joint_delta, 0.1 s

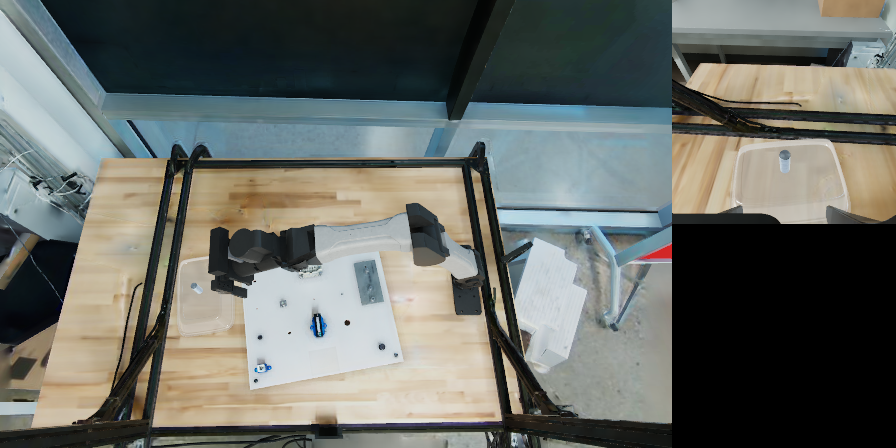R joints 3 127 115 -18 0 0, 619 37 170, 87 5 -50, 6 -100 0, 72. Camera 377 304 1067, -2 -41 -91, -100 1 2

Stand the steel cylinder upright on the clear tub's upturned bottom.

R500489495508501499502
